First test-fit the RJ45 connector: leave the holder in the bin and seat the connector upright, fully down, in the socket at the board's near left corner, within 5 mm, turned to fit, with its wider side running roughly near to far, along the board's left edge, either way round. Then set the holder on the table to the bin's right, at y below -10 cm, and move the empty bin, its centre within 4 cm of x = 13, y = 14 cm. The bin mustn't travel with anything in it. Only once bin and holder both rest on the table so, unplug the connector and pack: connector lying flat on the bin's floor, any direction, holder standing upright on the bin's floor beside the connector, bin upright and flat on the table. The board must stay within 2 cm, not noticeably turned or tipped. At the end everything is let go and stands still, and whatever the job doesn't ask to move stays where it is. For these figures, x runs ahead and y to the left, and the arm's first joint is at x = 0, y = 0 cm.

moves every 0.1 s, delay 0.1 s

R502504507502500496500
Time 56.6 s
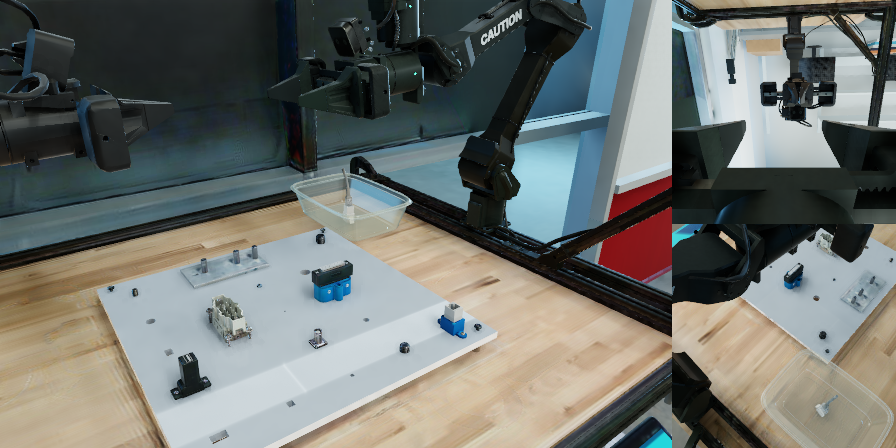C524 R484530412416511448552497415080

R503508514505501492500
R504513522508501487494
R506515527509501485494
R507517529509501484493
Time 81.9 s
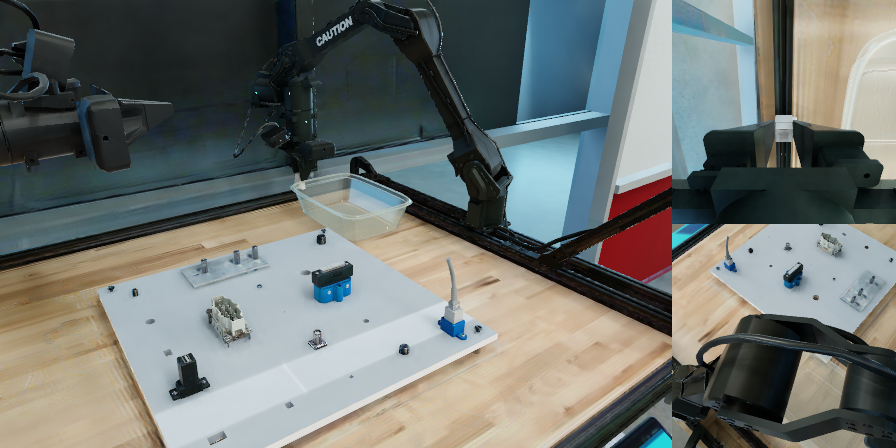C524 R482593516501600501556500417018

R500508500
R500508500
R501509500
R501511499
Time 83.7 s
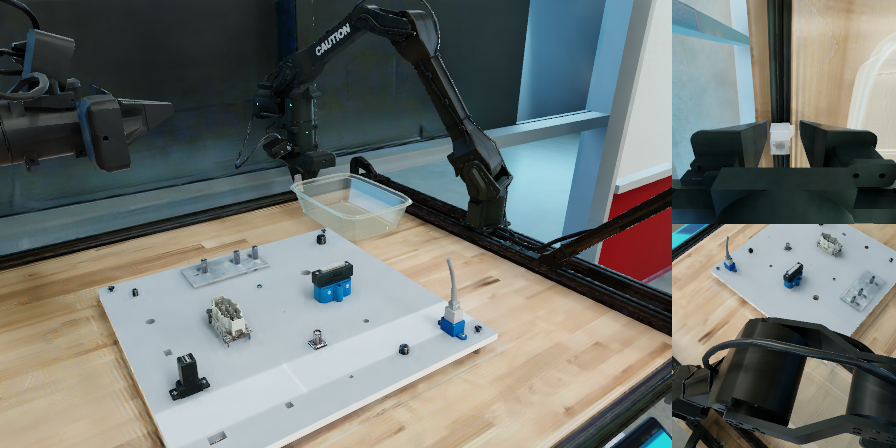C524 R483597515501600500556500417032

R498489500
R497490500
R498494500500500500467
R499497501500500500467
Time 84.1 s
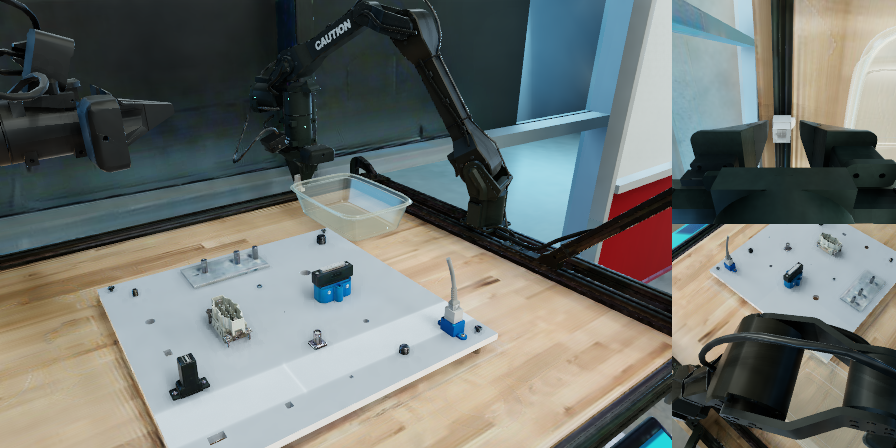C524 R482593515501600502556501417021

R499499500500500500480
R499500500500500500483
R500500501500500500483
R500500501500500500483
hold
R498493498
R495486497
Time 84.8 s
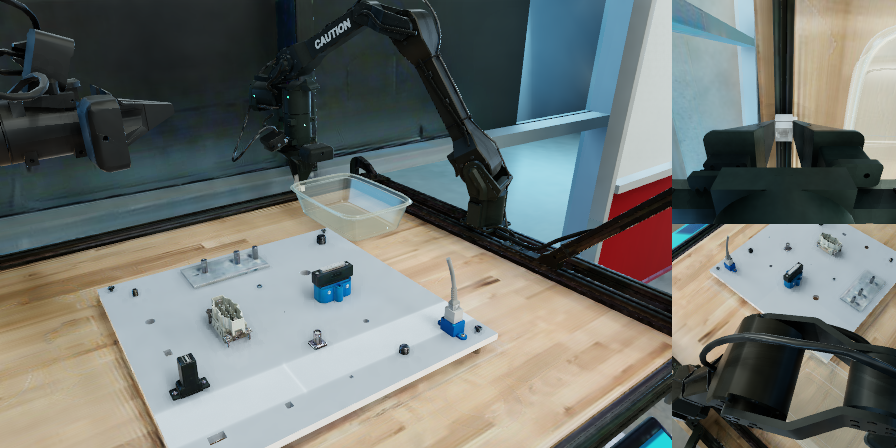C524 R481592516501600502556501417018

R488485486
R483489475
R487494480
R487497480
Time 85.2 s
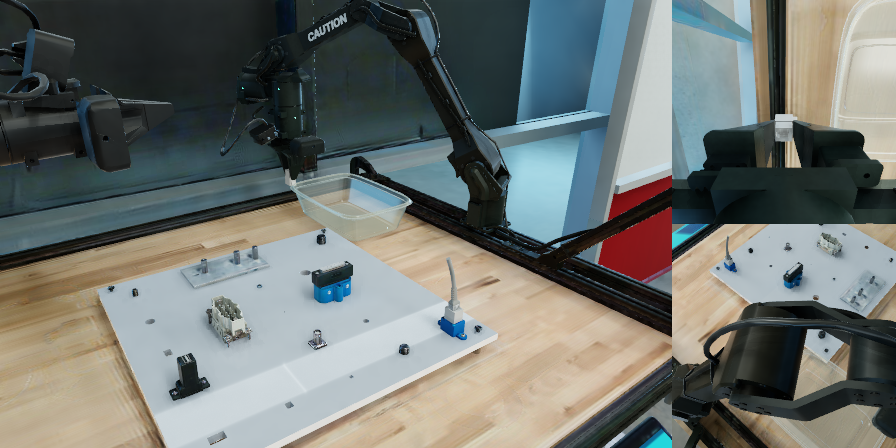C524 R476587508501600502556501417018

R485501475499500501490
R483501472
R485505474
R486508478
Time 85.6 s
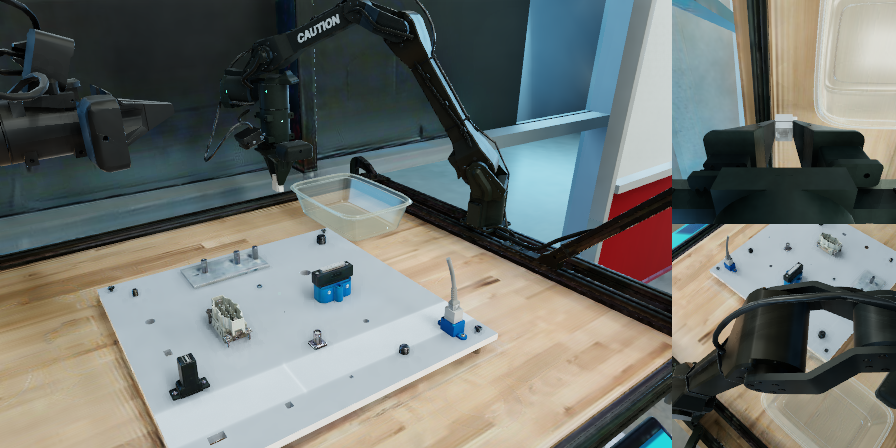C524 R471588499501600501556501417018

R488508480
R492505487
R496508494
R498511498
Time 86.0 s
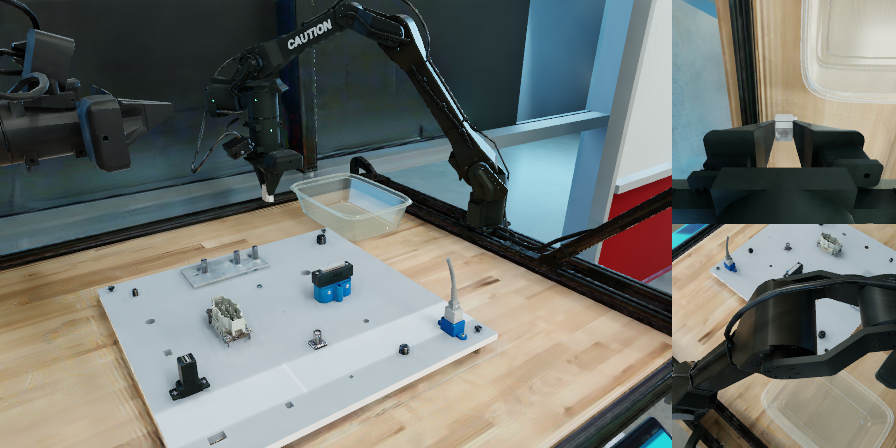C524 R467591492501600502556501417018

R499512498
R499509499
R499508499
R499505499
